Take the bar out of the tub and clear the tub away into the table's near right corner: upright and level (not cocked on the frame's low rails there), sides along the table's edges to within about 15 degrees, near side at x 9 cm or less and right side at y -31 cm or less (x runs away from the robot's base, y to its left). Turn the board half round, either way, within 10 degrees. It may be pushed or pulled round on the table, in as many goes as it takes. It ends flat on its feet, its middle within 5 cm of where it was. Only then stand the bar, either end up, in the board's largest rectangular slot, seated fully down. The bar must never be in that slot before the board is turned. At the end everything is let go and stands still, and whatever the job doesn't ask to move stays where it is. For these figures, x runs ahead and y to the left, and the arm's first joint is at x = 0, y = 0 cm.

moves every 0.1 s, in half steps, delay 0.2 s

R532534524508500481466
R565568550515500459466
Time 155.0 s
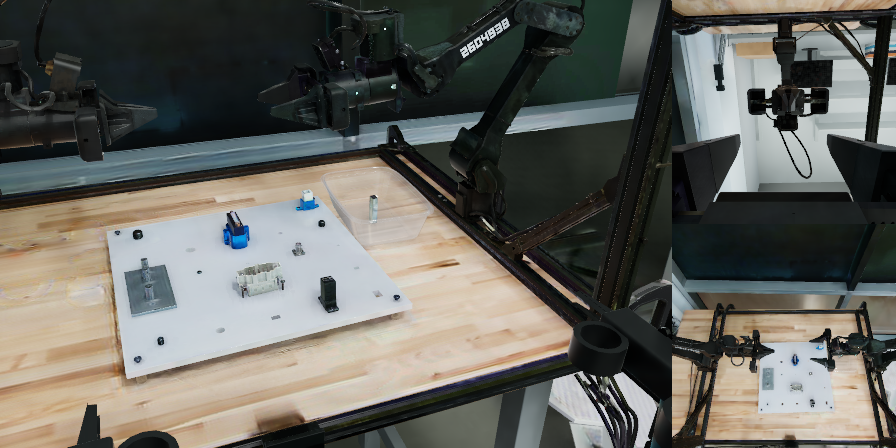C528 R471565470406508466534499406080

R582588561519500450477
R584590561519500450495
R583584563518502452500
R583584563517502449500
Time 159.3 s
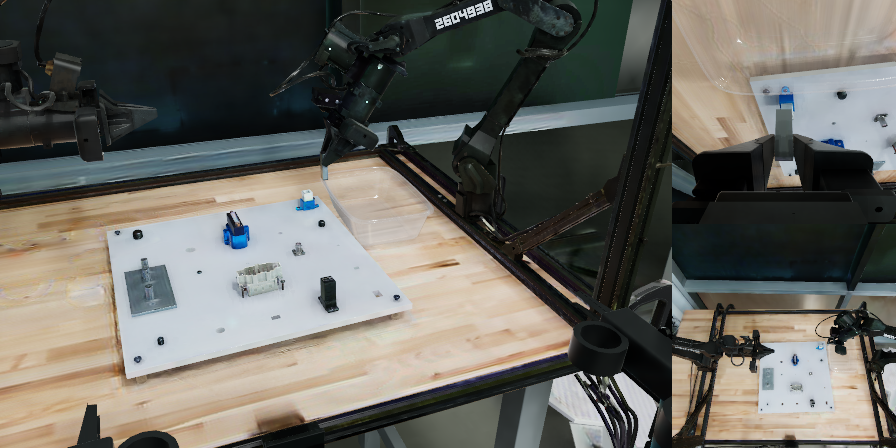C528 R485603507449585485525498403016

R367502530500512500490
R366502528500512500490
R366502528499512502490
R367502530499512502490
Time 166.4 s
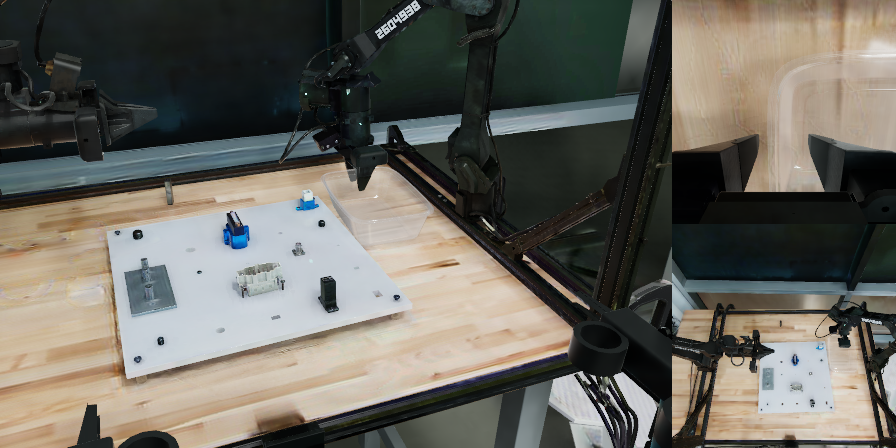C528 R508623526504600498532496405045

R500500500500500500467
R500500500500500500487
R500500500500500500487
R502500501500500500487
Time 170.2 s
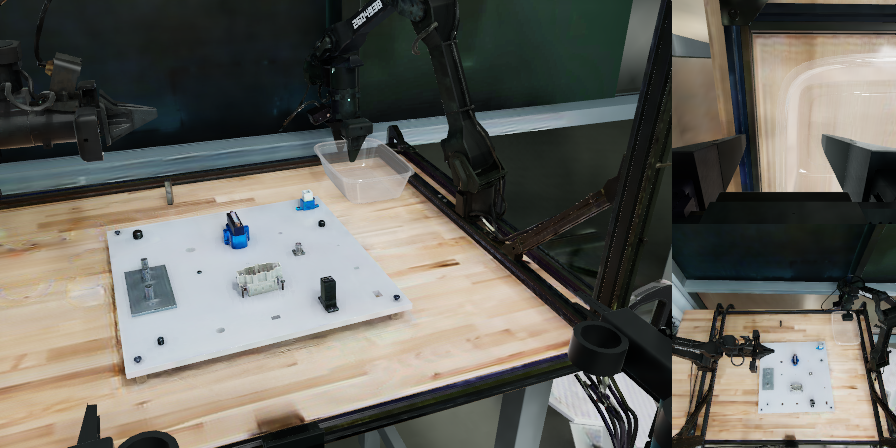C528 R504624569504600496535495407071

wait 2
R496464495500502500500
R497430491500504500500
R492422466502518501500
R488434442500530500500
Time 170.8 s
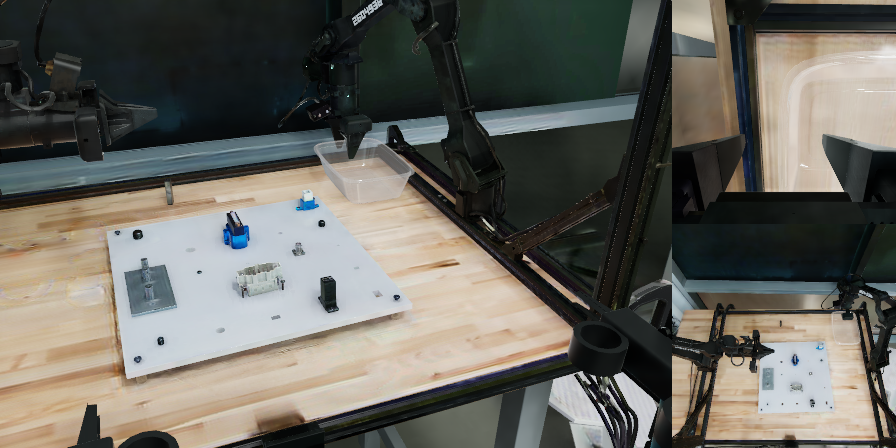C528 R503617568504600496535495406071

R481462406499550502500
R478478385500566500500
R475492368500576500500
R472494369500580500500
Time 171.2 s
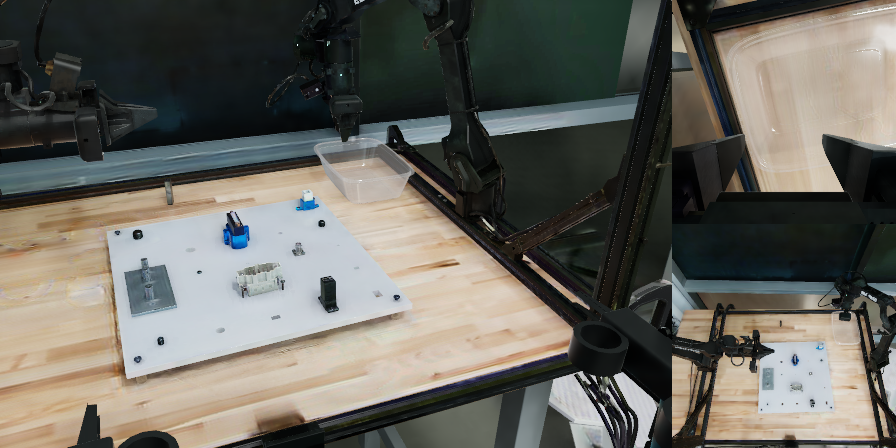C528 R499608551504600496503496400071

R476496366500580500500
R474496365500582500500
R474498365500580500500
R473498367500580500500
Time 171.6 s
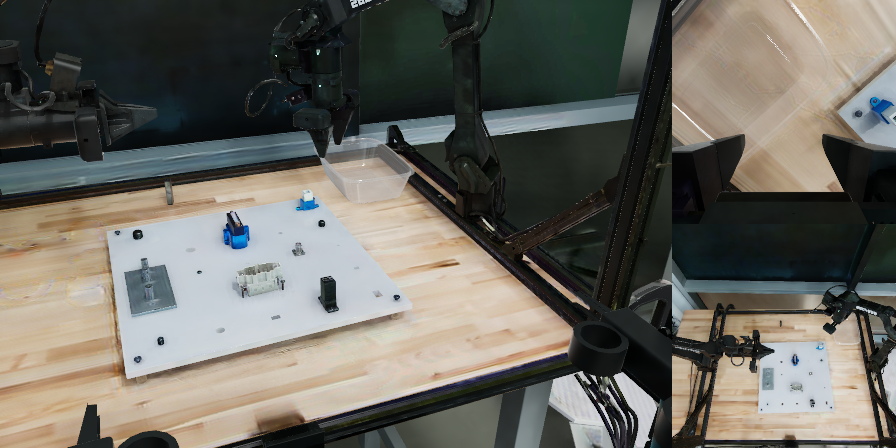C528 R494606525504600497450500413071

R472498369500578500500
R470498367500578500500
R468500368500576500500
R466500367500574500500
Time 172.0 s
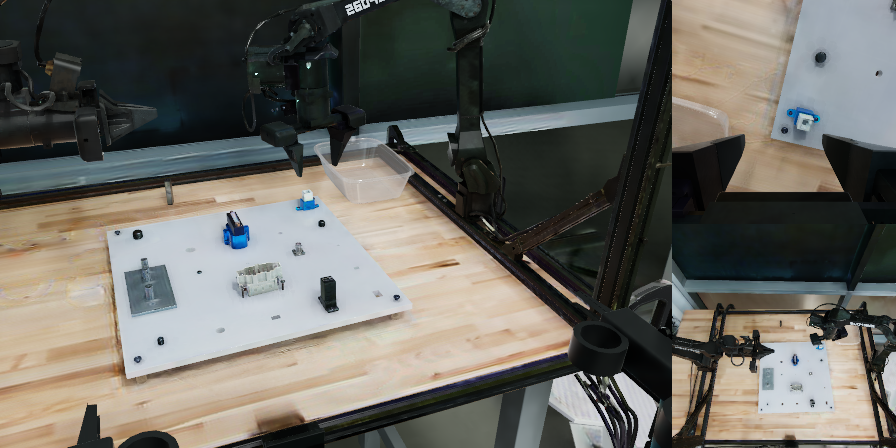C528 R488606498504600499412503452071

R466500367500574500500
R465500369500574500500
R465500369500572500500
R465502369500572500500
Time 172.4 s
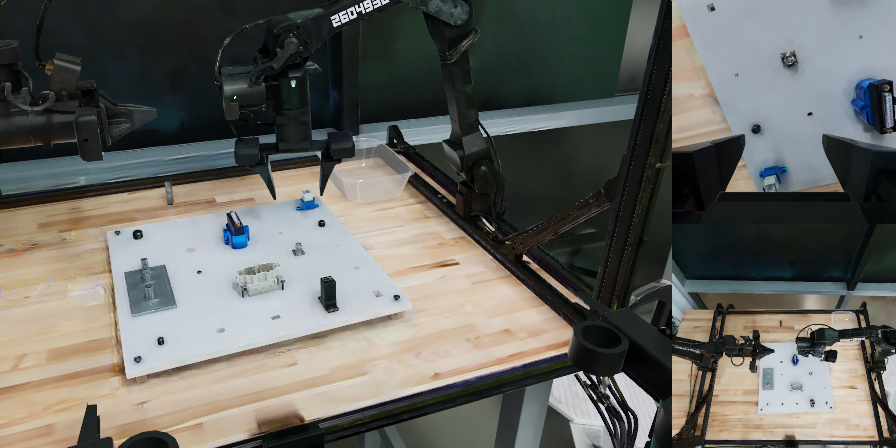C528 R481606471503600500400503501071

R468504375500568500500
R469508381500564500500
R476516402501550498500
R480522422500538500500
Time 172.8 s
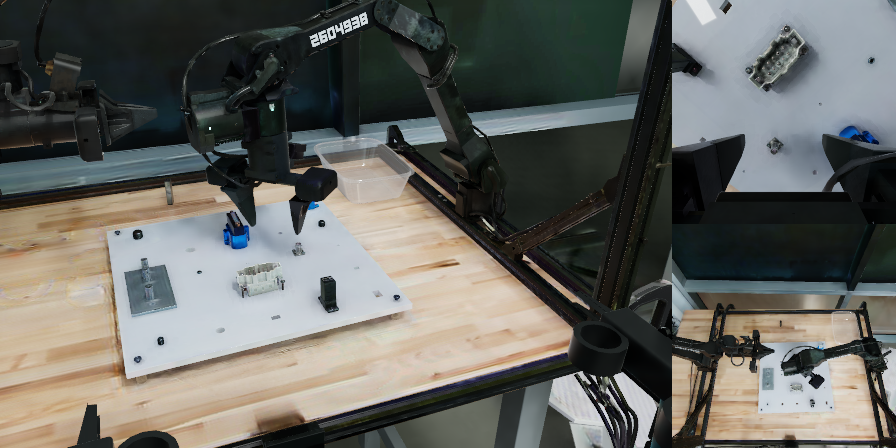C528 R473608445502600501412502547071

R489518459500518500500
R496506488500506500500
hold
hold
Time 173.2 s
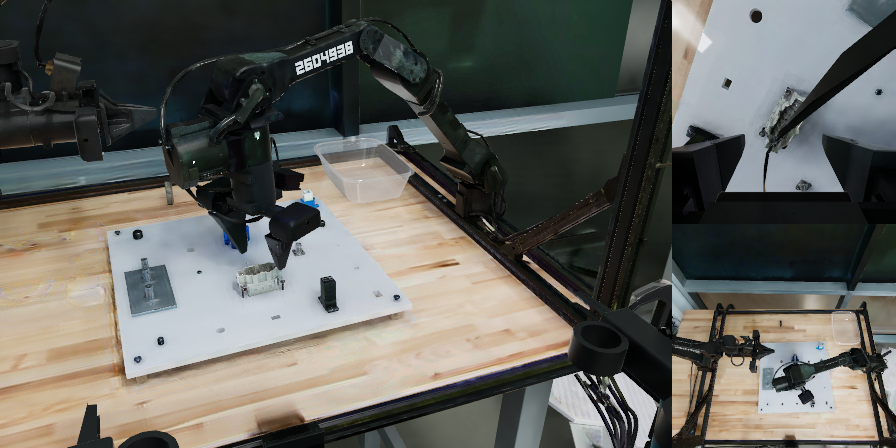C528 R471611435503600502421501561071

hold
hold
R500528500
R500556500
R500564500
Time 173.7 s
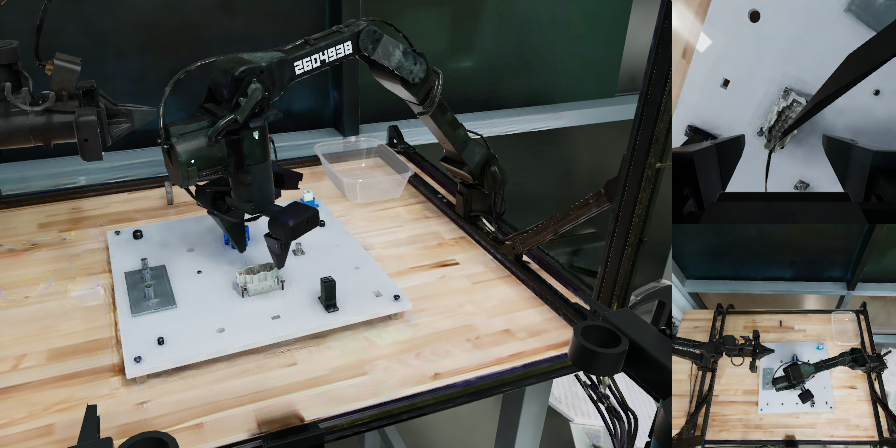C528 R471612436504600503421501561071

R500554500
R500530500
R498510499
hold
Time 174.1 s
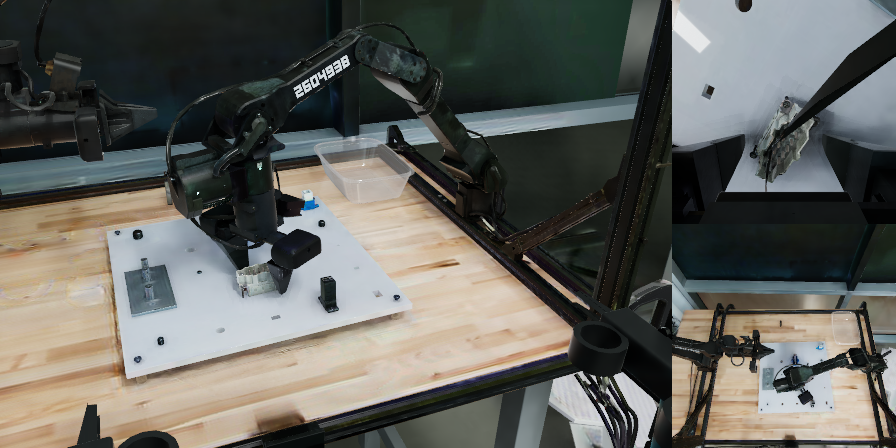C528 R471622436503600502421501561071

hold
hold
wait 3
R500502500500500500460
R500502500500500500460
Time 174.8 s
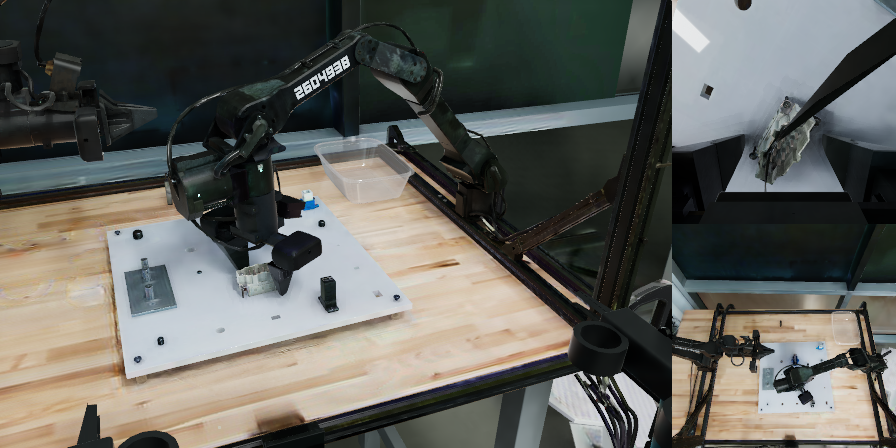C528 R471622436503600502421501561071

R501500498500500500460
R500500500500500500460
R500500500500500500460
R498496499499500502460
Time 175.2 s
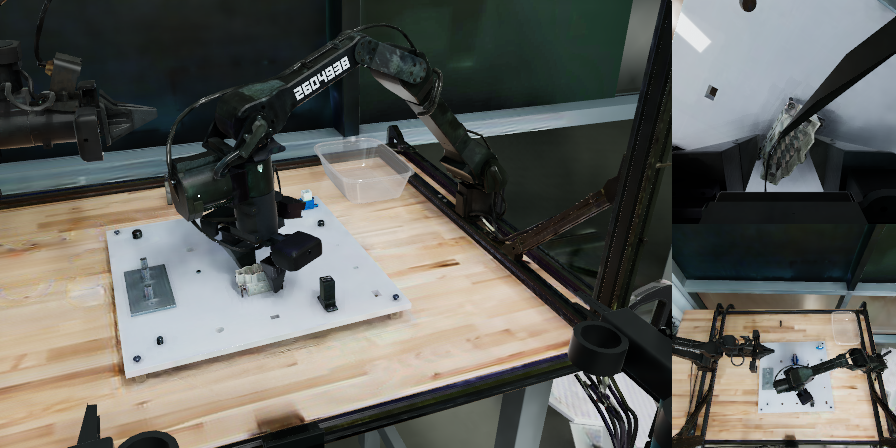C528 R472622435503600502421501561044

R500500500500500500460
hold
R502500504500494500490
R504498508500488500490
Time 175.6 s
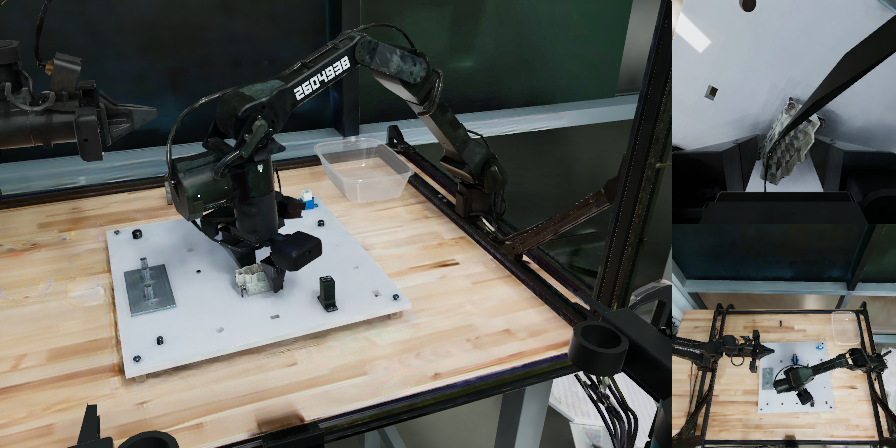C528 R472622435503600502421501561044

R512496511501480498490
R516494513501472498490
R520494513500462500490
R523496513499458502490
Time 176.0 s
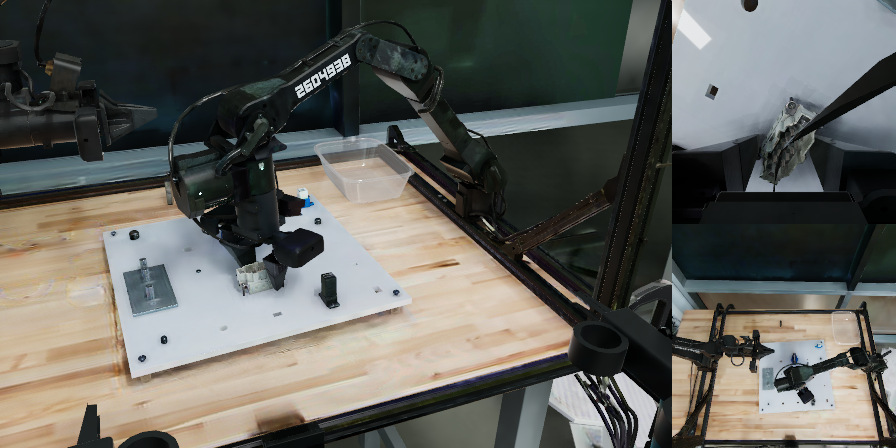C528 R473622438503600503416501554044

R522498517499458502490
R519498515499456502490
R519496518500458500490
R519496518500456500490
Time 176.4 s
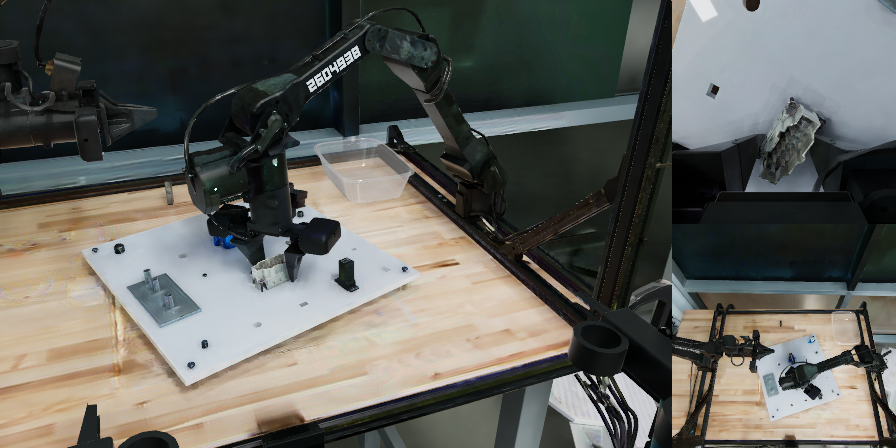C528 R477622442504600503404503529044

R517496521500458500490
R514496522499456502490
R513498523497458501490
R512498525498458499490
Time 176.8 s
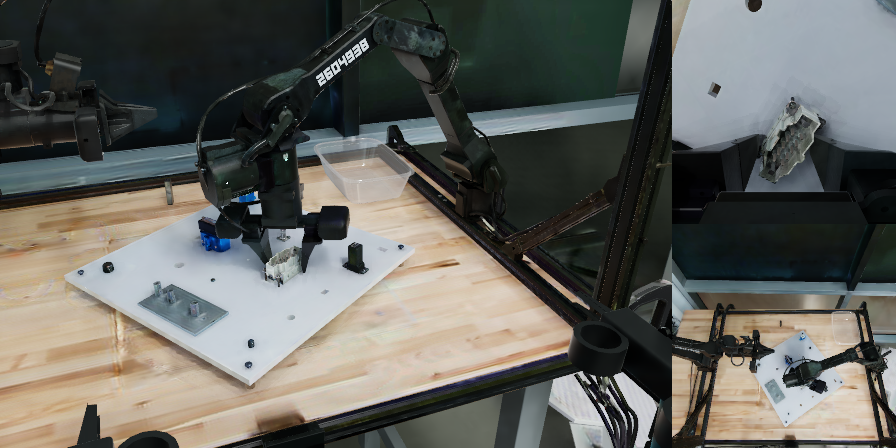C528 R481622446504600503400504501045

R511496524500458500490
R509498526500458500490
R508498524499456502490
R507496526499456502490
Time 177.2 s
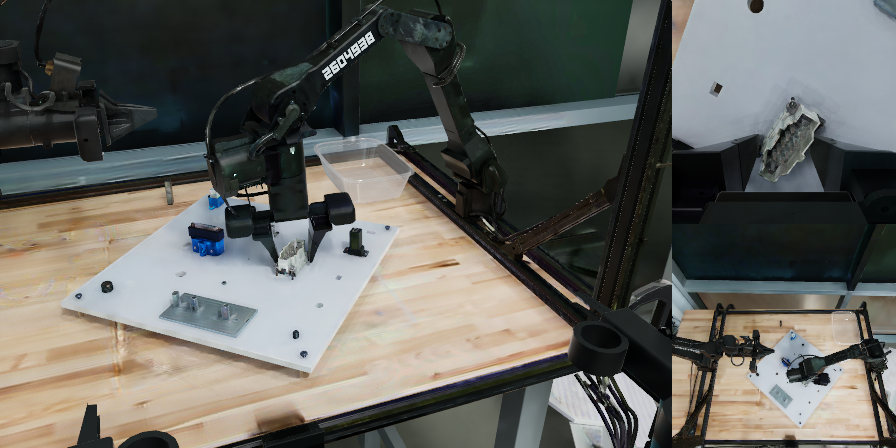C528 R483621451504600502404505473045

R504498527500456500490
R502498526500458500490
R502496526500458500490
R499498526499456502490
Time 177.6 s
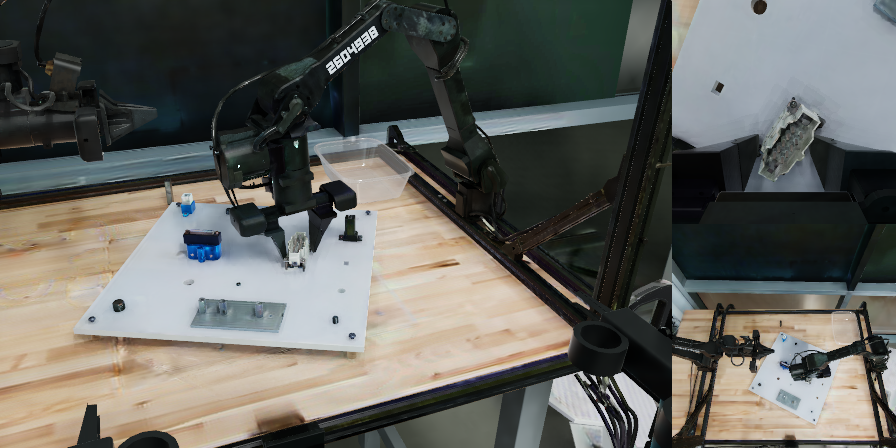C528 R484621457504600501415504448045

R498498525498456499490
R495496526500458500490
R493498524500456500490
R492498523499456502490
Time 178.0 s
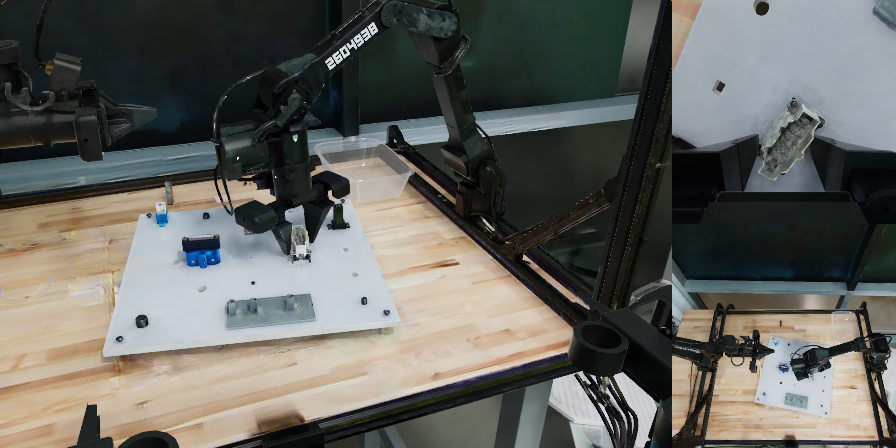C528 R483621463505600501433504426045

R491498525500456500490
R489498524500458500490
R487496520500458500490
R487496520500456500490
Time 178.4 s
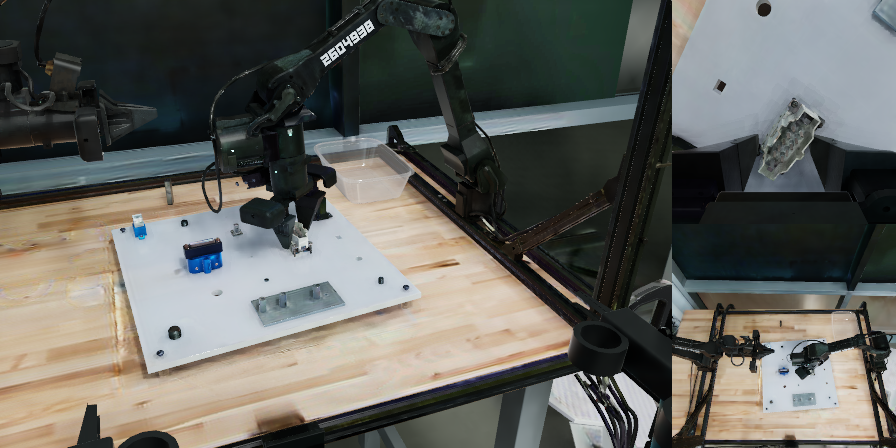C528 R481621468505600500456503410046

R483496518500456500490
R482496517499456502490
R482496517499458502490
R500500500500500500490
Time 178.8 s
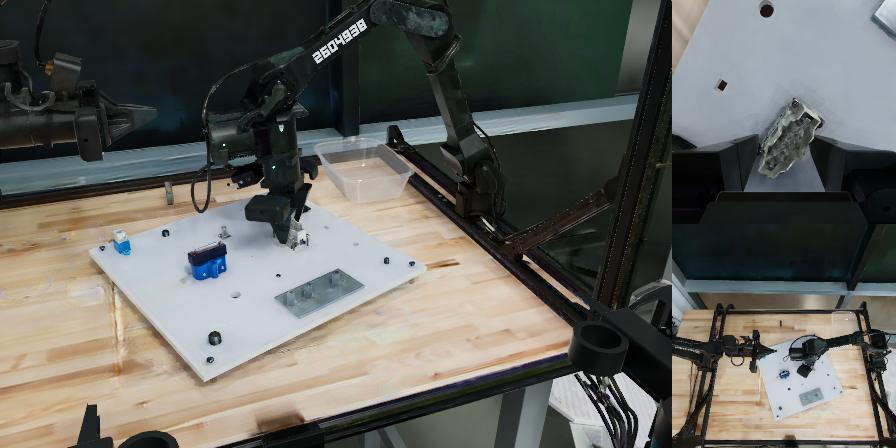C528 R478620472506600501478502402046

R500500500500500500490
R507490486
R511496488
R507498493
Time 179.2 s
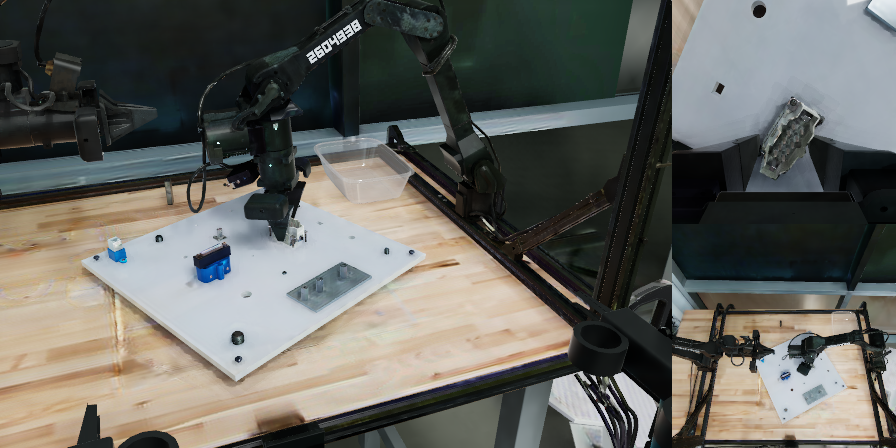C528 R477621473505600501483502401044

R505500496
R504498498
R497496501499490502490
R494494498498482503490
R489494502499472502490
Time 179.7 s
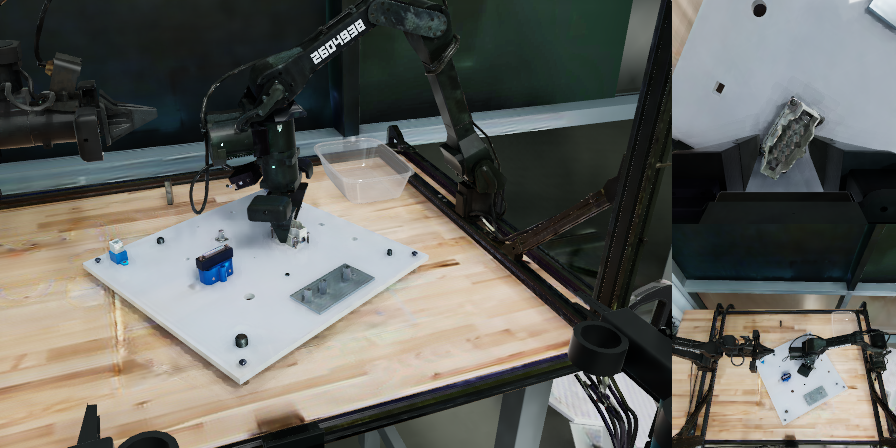C528 R478621472505600501484502401044

R487494506500464500490
R483494508500460500490
R477494509499460502490
R476494508499458502490
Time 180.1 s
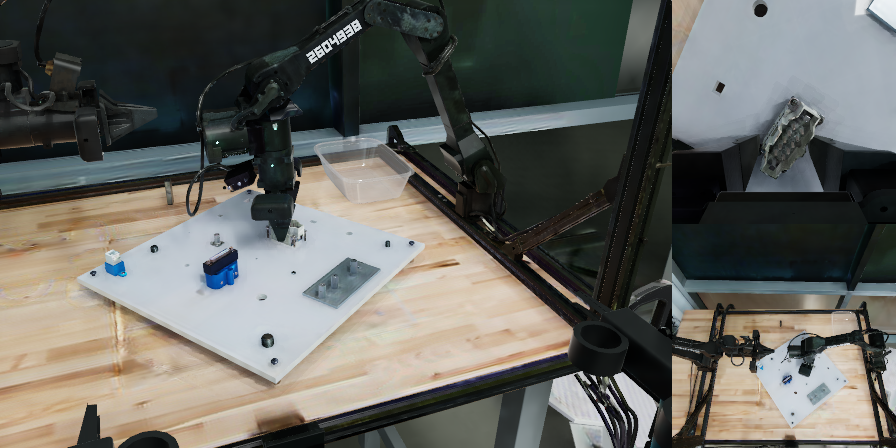C528 R475620474505600500505500400044

R476494508499458502490
R475492505500456500490
R474494502500456500490
R476492501499458502490
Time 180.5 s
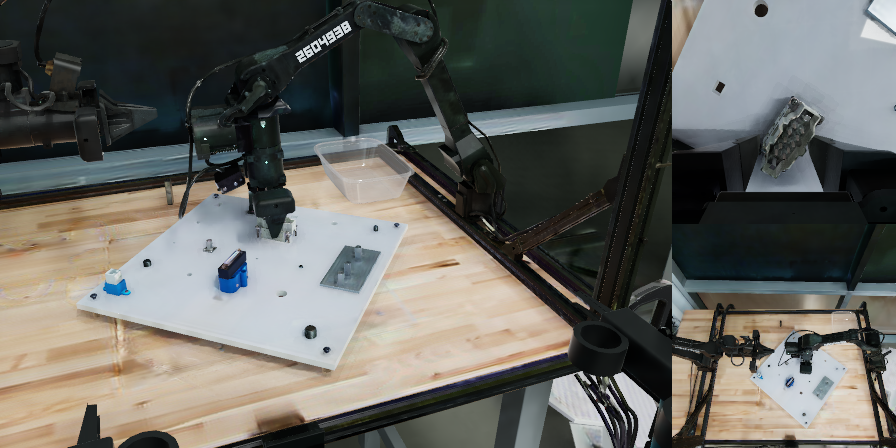C528 R470620476505600500532498405044

R476494501501458503490
R473494497499458502490
R473494494500458500490
R483494496500472500490
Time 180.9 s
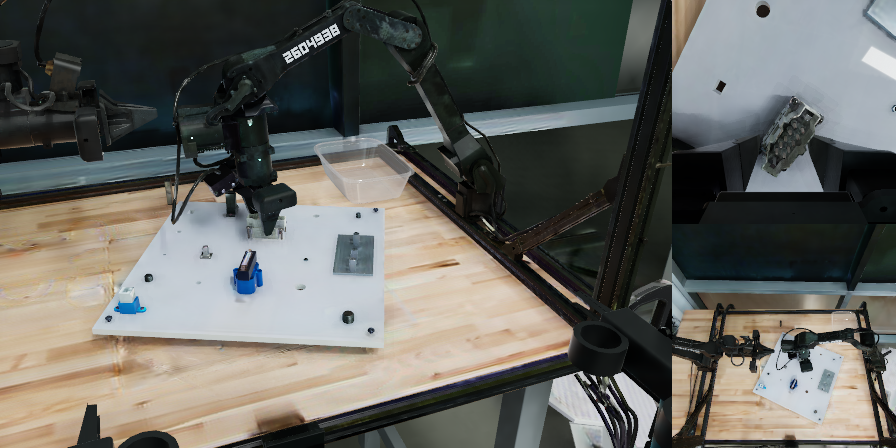C528 R466620476506600501557497418044

R486494496499478502490
R500500500500500500490
R500500500500500500490
R509486497498508506490
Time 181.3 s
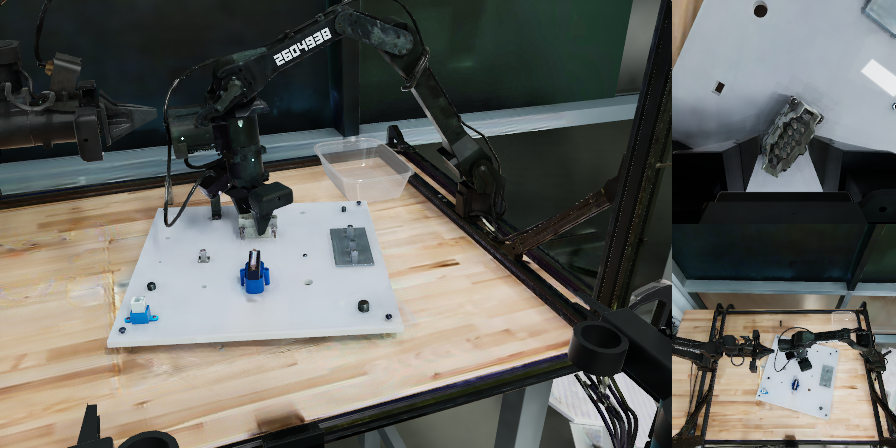C528 R463620476507600502567496426043

R512498501
R507500500
hold
hold
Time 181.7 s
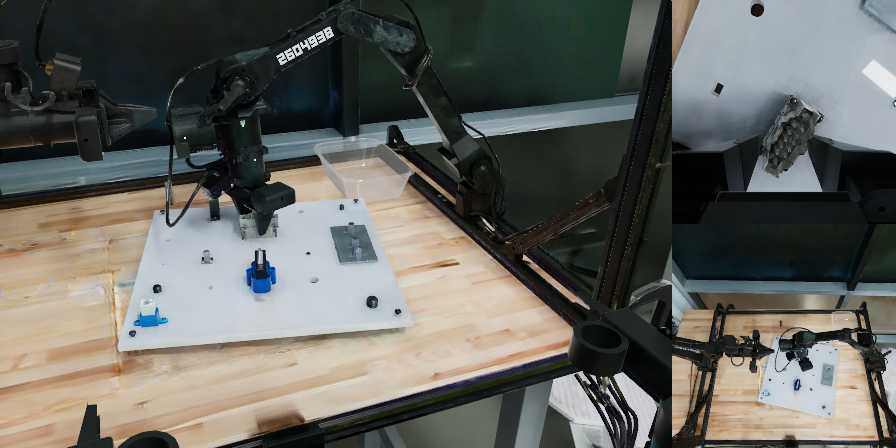C528 R464620476505600501564498424042

R498496499500494500490
R496494495497490501490
R489494495499488502490
R486494493499484502490
R484494492499484502490
R486496493499484502490
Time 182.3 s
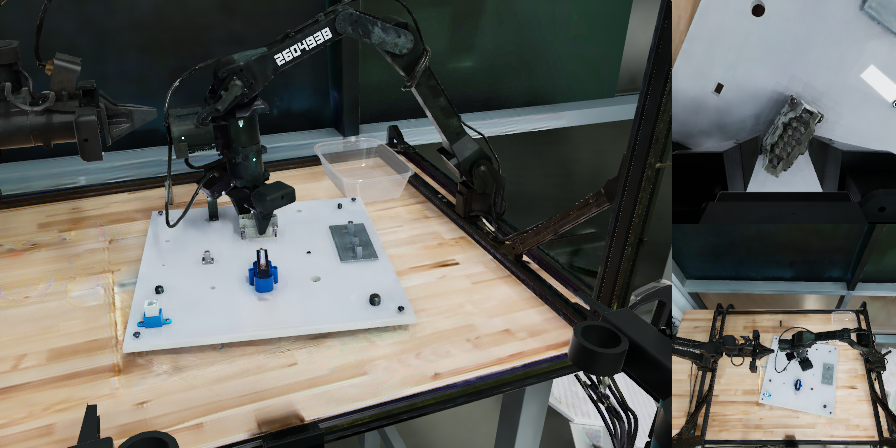C528 R463620476506600502569497427043

R486494493499484502490
R484494492499486502490
R487494494499490502490
R492496494499490502490
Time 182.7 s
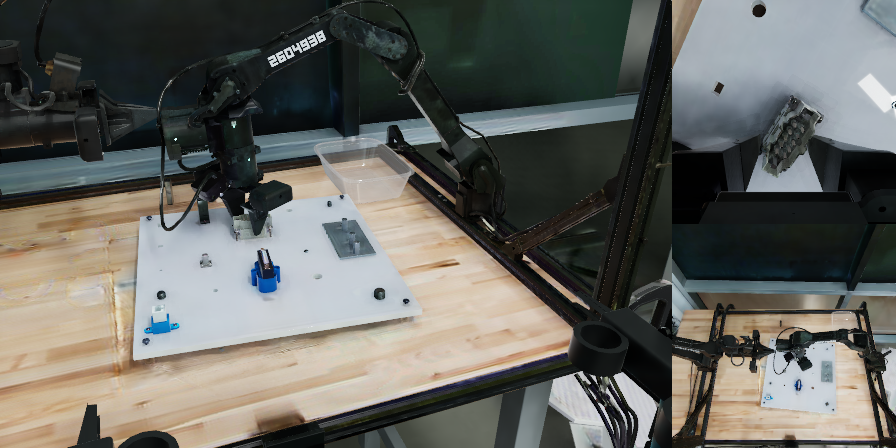C528 R460620475506600502576496435043

R490494493499490502490
R490496493499490502490
R487494494499488502490
R488494492499488502490
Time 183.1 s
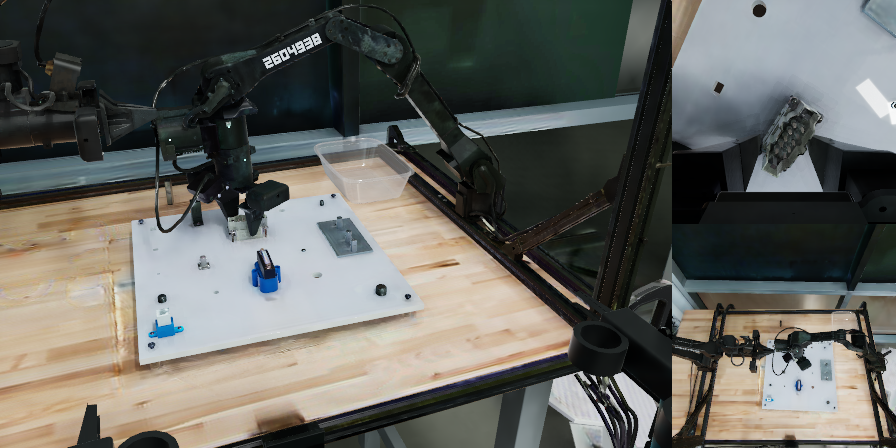C528 R459620475506600502579496439043

R490494493499492502490
R496496495
R497496498
R498496499
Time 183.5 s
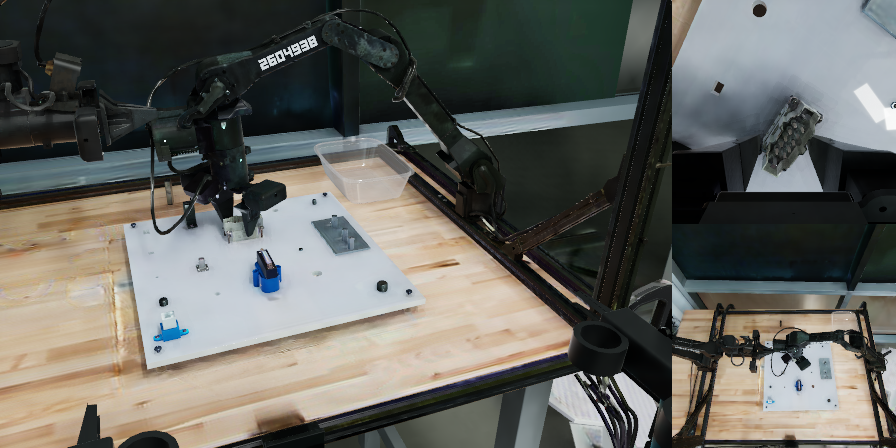C528 R457620474507600502582496442043

R498496499
R498496496
R499496497
R498496499
R498496499
R497494498
R498496496
R498496496
R498496499
R498496499499498502517
R498496496499498502517
R499496497499498502516
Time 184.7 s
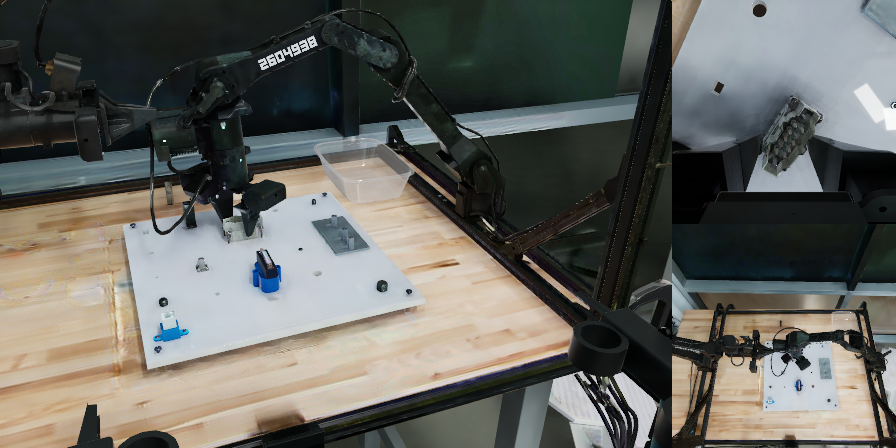C528 R457620474507600502582496443043

R497496498
hold
hold
hold
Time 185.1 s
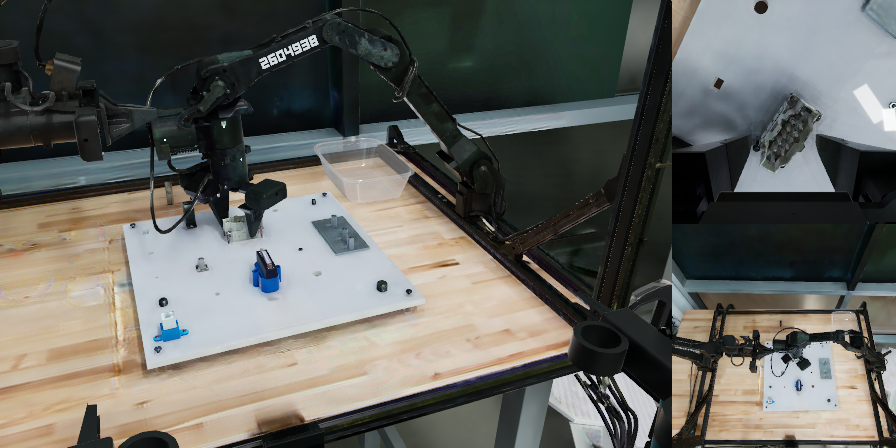C528 R457619473506600501583496444059

R500474514493508507500
R499452531490514515500
R488444554482530519500
R477450567478540522500
R464456579476548525500
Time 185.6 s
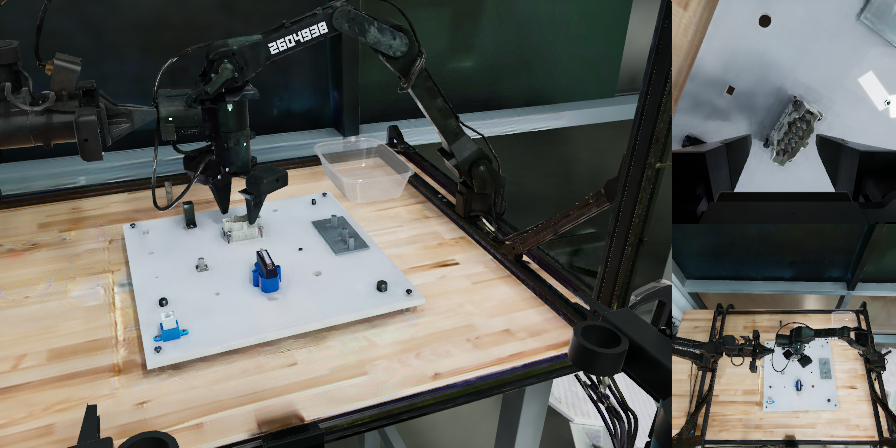C528 R456612479497600495577499437059

R454462587478552526500
R437472590482550527500
R427480591487550527500
R417486592490548529500
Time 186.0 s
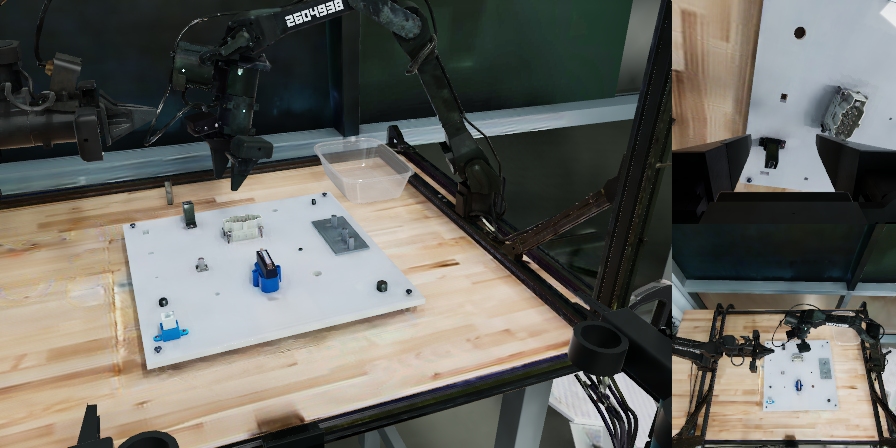C528 R447605496476596485550499413059

R416490591490548529500
R420496584492542526500
R426500576493534524500
R438512553495522518500
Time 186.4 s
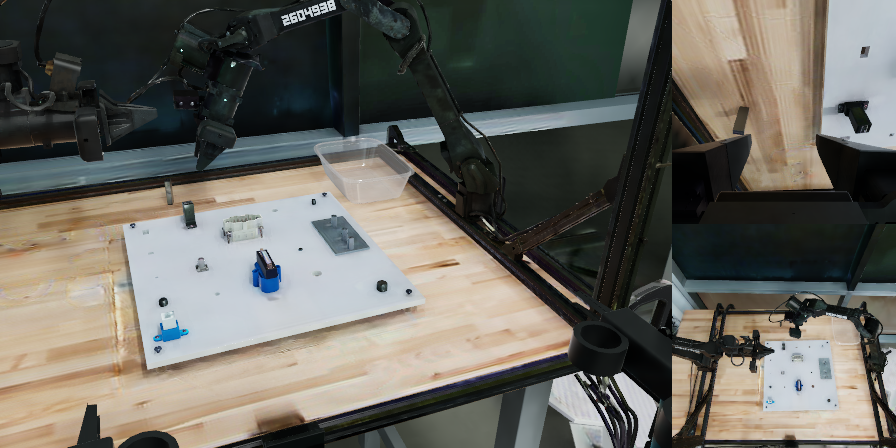C528 R431604513454588491519500402059

R445520540494512516500
R471514519497504508500
R491504506
hold
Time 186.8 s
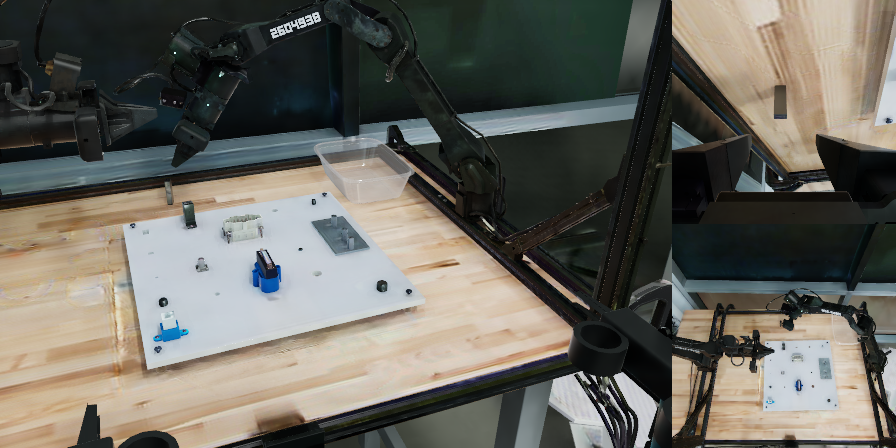C528 R421608522445583494509499400059

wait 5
R488522499
R478544500
R477552499
R479544498
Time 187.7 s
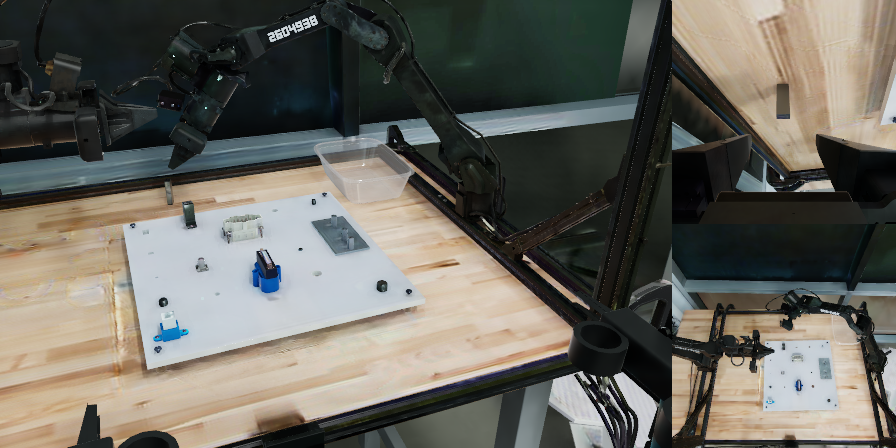C528 R419612522445583494509499400059

R486534500
R491532499
R496516499
R498508499
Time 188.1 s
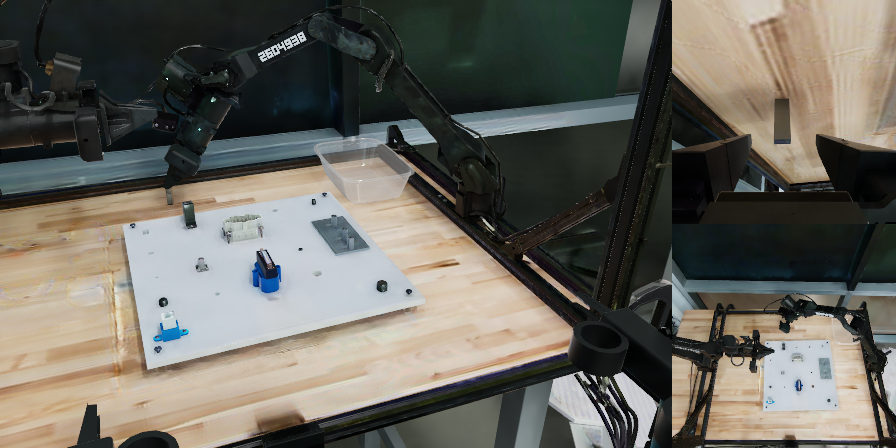C528 R417619521444583494509499400059

hold
hold
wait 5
R500502500500500500460
R501500498500500500460
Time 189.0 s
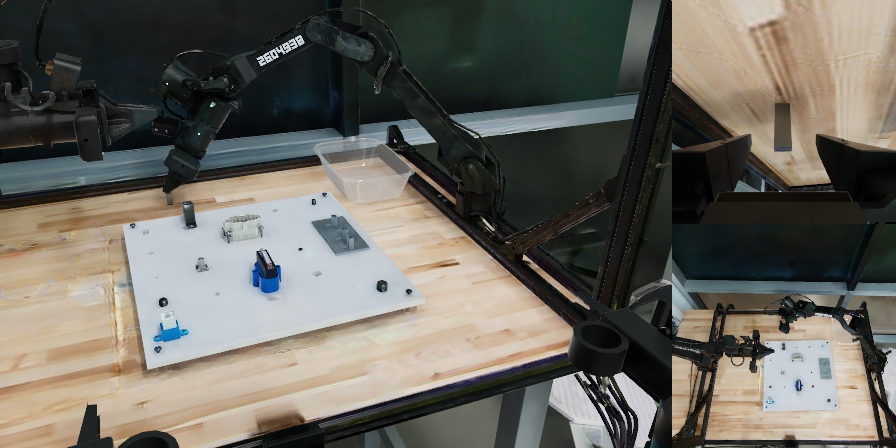C528 R417620521445583494509499400059

R500498500500500500460
R500500500498500499472
R500500500500500500484
R500500500500500500484
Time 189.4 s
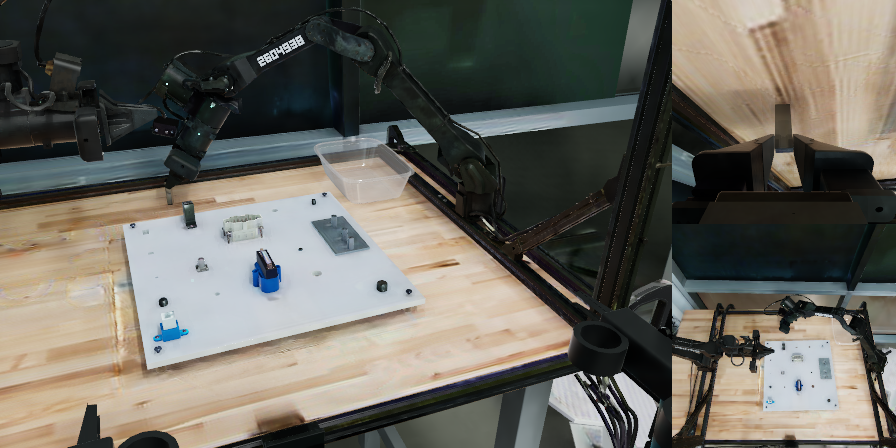C528 R417620521445583494509499400016

R502500501500500500484
hold
hold
R499474494
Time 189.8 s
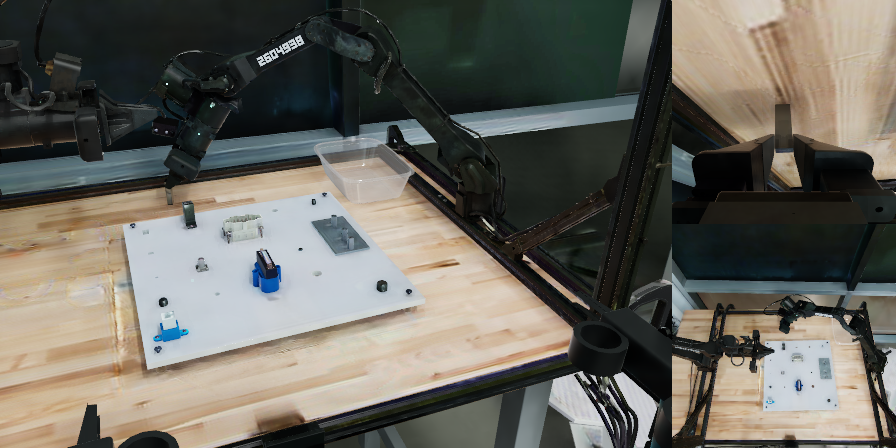C528 R417620521445583494509499400016

R501448488
R500434471498496503490
R501434455494494506490
R504456428489488509490
R505474410485482512490
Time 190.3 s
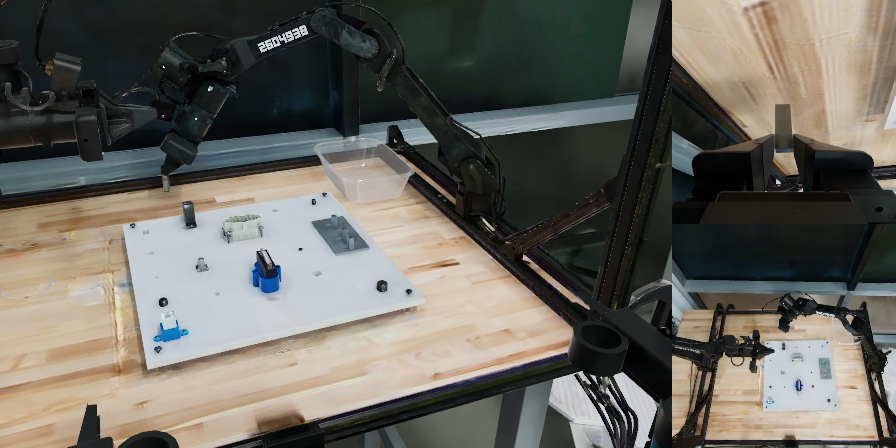C528 R416610516444583492511498401016

R505490398483478515490
R506494393483476515490
R505496398483478515490
R507498403484480513490
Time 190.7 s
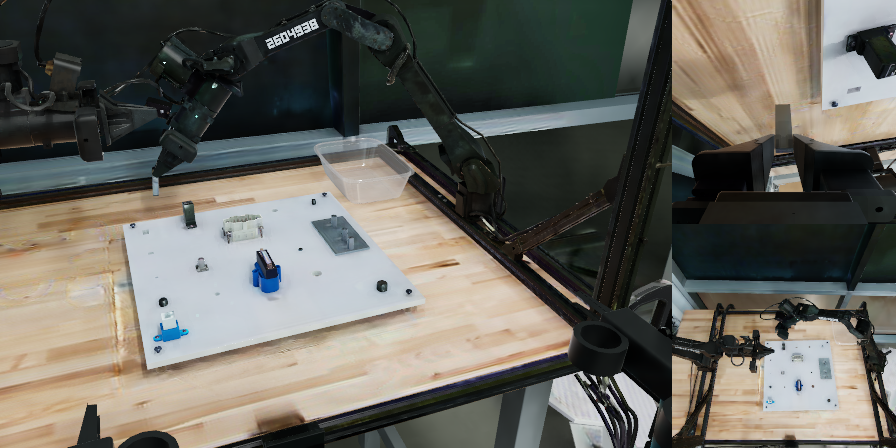C528 R417606497439575476524489404016

R508506423488484511490
R508512441491490506490
R506518466495496504490
R505520482
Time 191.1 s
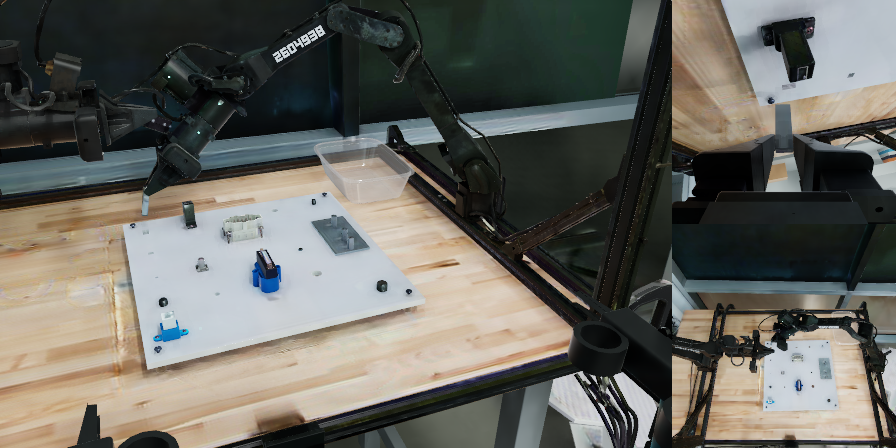C528 R418607481437568462536483408016

R501512496
hold
hold
R499496502
